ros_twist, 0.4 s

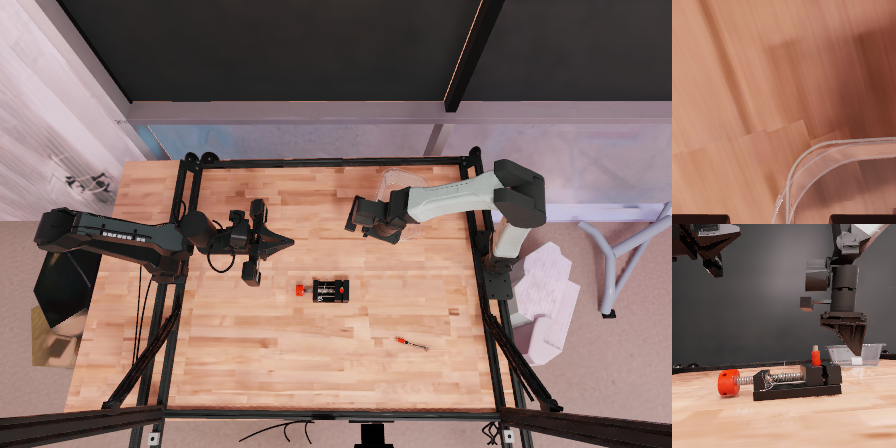R 283 -81 46, 10 -22 -97, -31 -93 18, 9. Camera 447 319 1068, -1 -39 -92, -100 0 0

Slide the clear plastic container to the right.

twist: {linear: {x: 0.001, y: 0.000, z: 0.000}, angular: {x: 0.01, y: 0.00, z: -0.01}}
gripper: {position: 0.038}
